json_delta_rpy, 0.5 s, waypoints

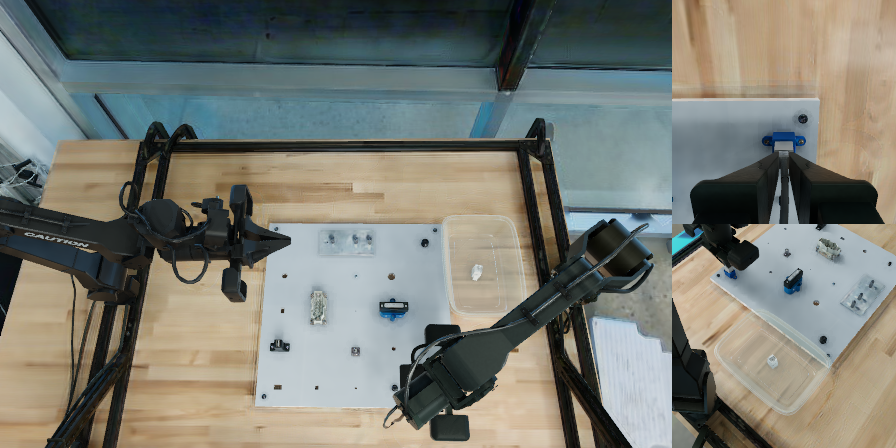R 274 195 75, 1 0 -100, 1 100 0, 8. Camera 442 311 1013, 2 -43 -90, -100 -1 -2

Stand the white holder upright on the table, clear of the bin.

{"arm": {"position": {"x": -0.1, "y": -0.1, "z": -1.7}, "grip": 0.37}}
